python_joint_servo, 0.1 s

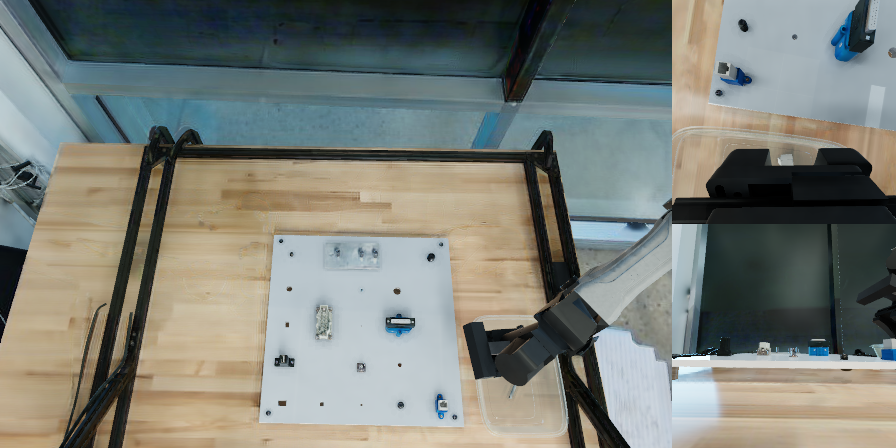R joints 38 68 35 -40 10 28, 157 111 35, 33 4 -94, 15 -99 1, 16. Camera 484 285 1009, 0 -42 -91, -100 -2 1
arm.servo_j([0.660, 1.186, 0.612, -0.705, 0.172, 0.486])
arm.gripper.move(0.016)

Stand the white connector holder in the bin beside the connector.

arm.servo_j([0.660, 1.185, 0.612, -0.705, 0.172, 0.487])
arm.gripper.move(0.035)
